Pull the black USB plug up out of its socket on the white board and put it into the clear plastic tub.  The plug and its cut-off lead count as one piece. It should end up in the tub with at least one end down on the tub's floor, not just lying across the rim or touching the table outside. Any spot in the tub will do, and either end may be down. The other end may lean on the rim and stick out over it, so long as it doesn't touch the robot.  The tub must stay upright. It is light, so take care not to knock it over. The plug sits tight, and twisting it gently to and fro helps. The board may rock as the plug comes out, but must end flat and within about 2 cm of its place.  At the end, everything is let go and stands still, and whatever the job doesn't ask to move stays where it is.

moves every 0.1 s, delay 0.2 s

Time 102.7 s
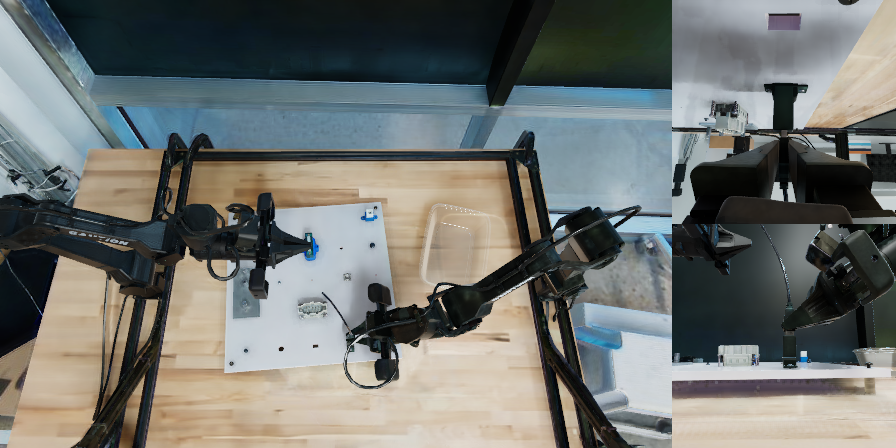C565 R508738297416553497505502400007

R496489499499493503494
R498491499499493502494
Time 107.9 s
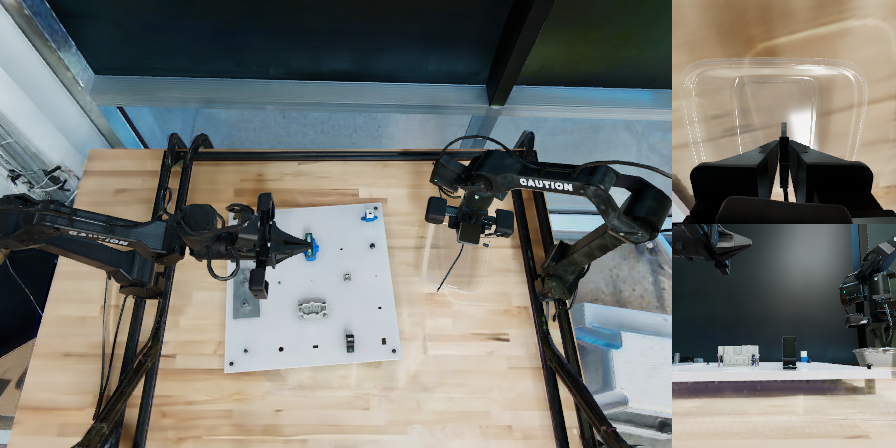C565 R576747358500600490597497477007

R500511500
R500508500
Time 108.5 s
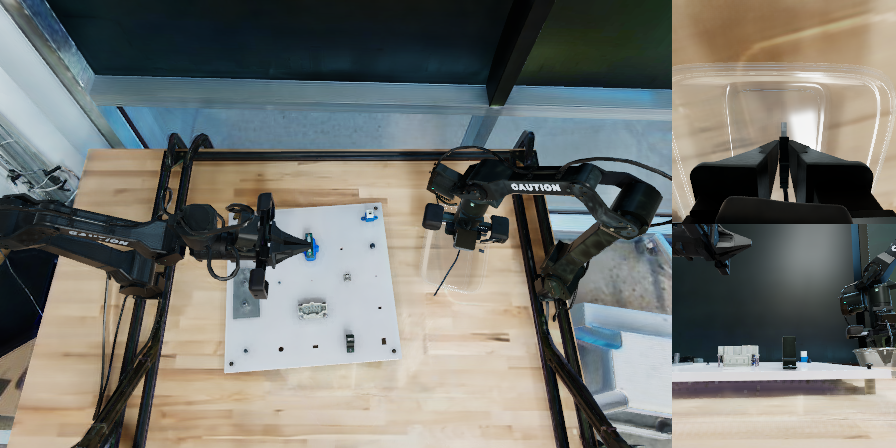C565 R576752358500600490597498477007

hold
R500502500
R500504500
R500505500
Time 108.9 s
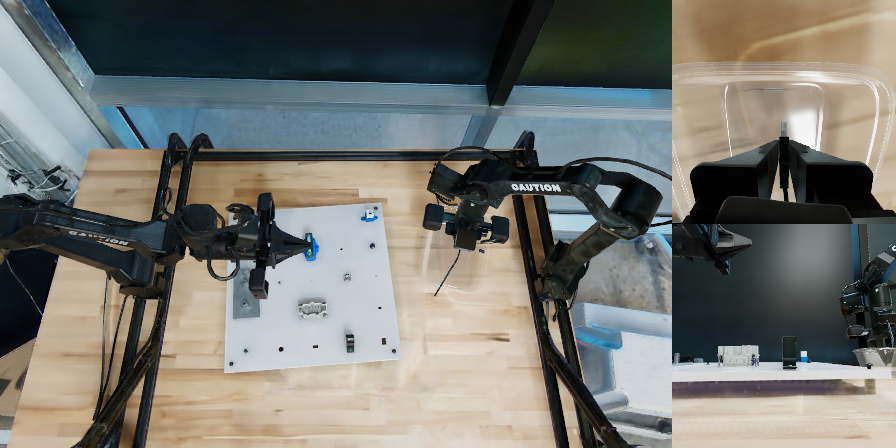C565 R576753358500600490597497477007

R500506500
R500506500
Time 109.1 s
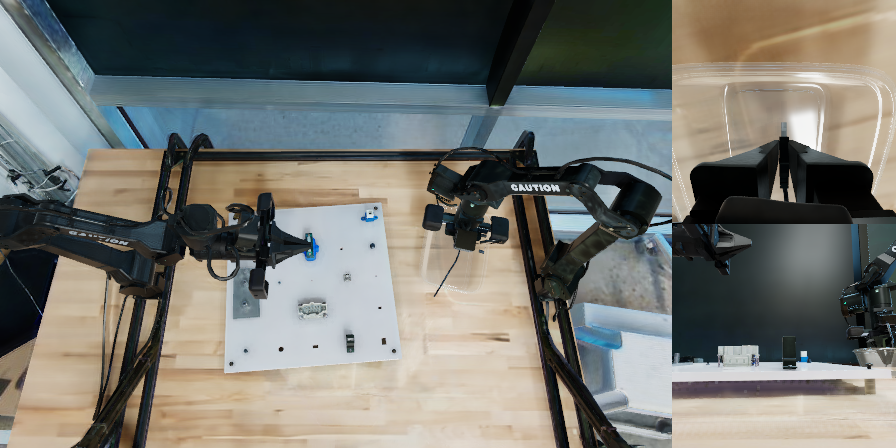C565 R576753358500600490597498477007

R500505500
R501505500
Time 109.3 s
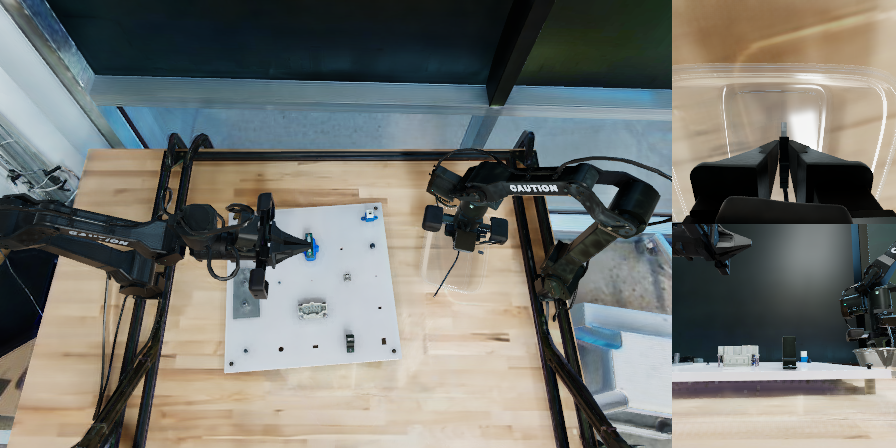C565 R576755358500600490597498477007

R500505500
R500506500
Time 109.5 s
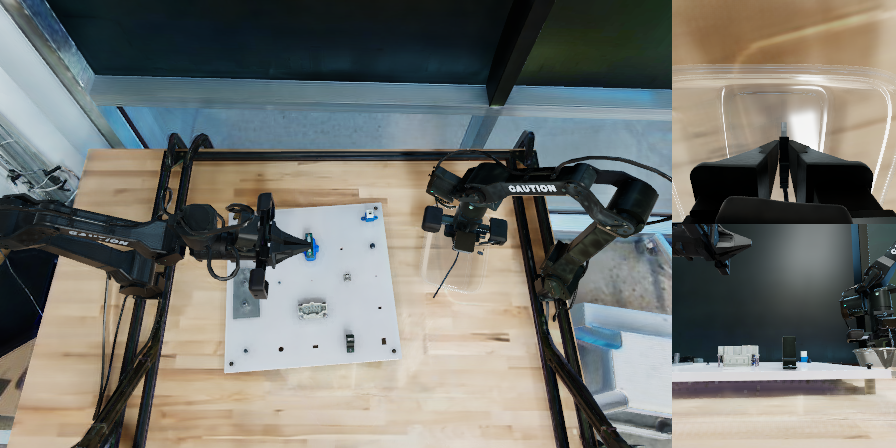C565 R576756358500600490597498477007

R501506500
R500500500
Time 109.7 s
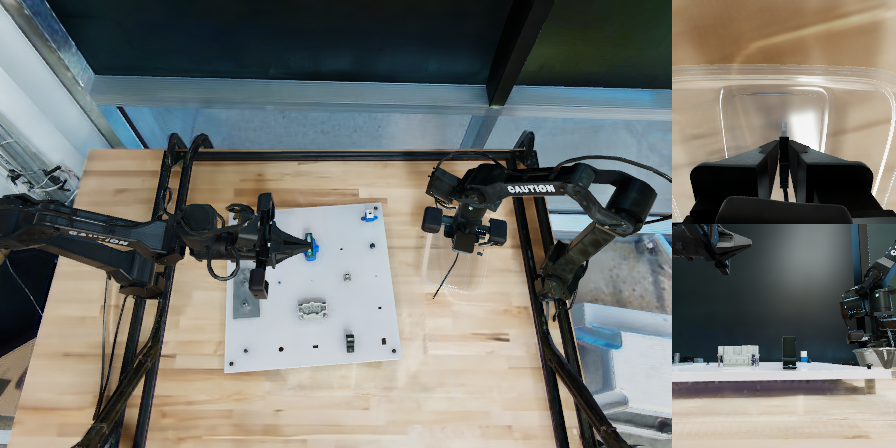C565 R576756358500600490597498477007

R500500500
R500500500
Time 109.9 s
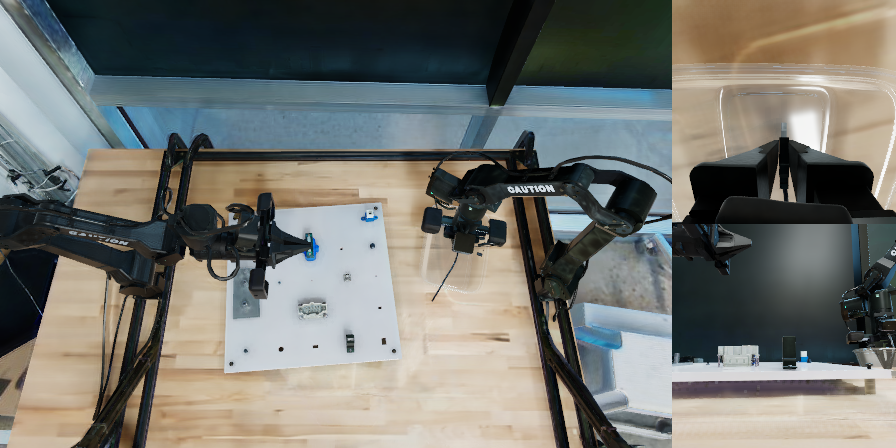C565 R575757358500600490597498477008

hold
hold
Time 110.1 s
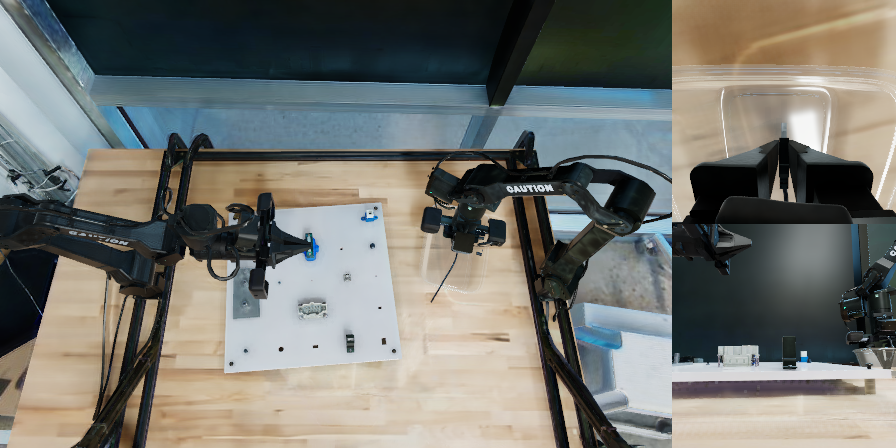C565 R575757358500600490597498477007

R501500500500500500533
R501500500500500500533
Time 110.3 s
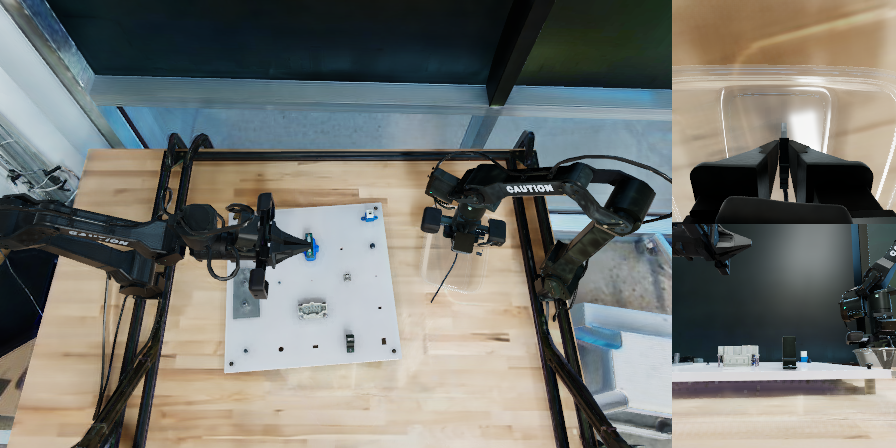C565 R575757358500600490597498477007

R501500500500500500526
R500500500500500500507
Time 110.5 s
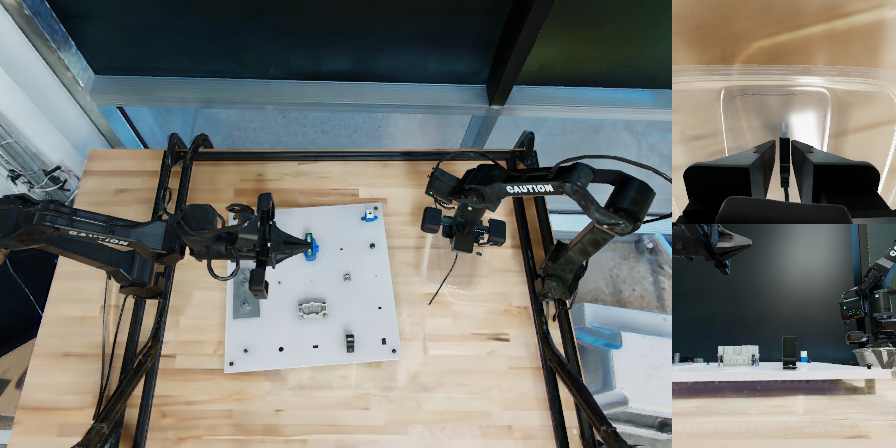C565 R575757358500600490597498477023

hold
hold
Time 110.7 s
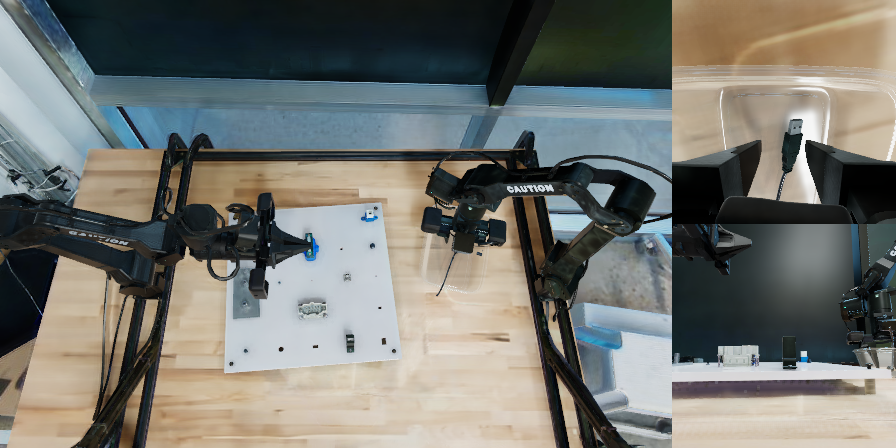C565 R575757358500600490597498477039

hold
R500489501
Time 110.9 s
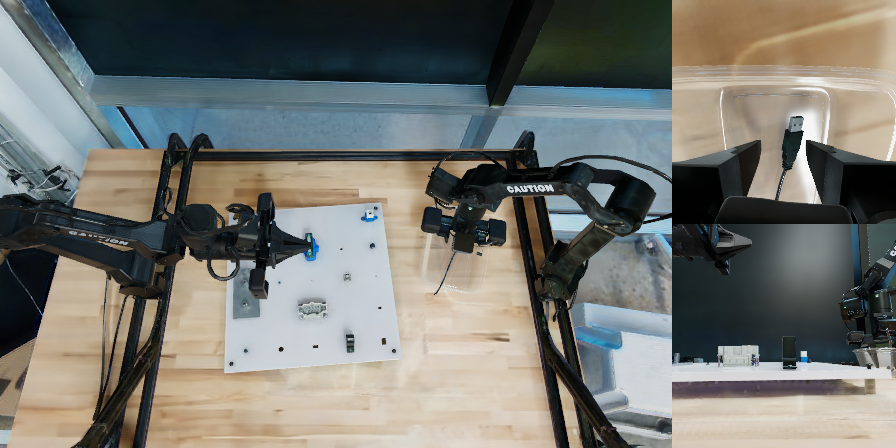C565 R575757358500600490597498477039

R501478501
R502461505
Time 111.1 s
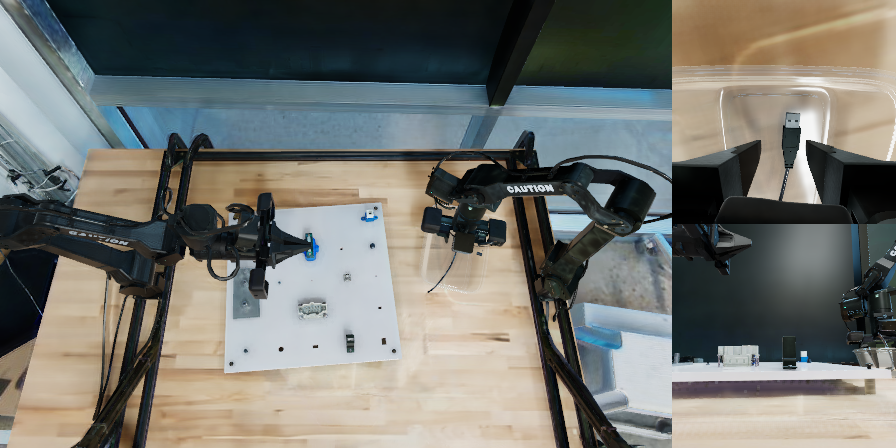C565 R575756358500600491597498477039

R502451508
R504449518
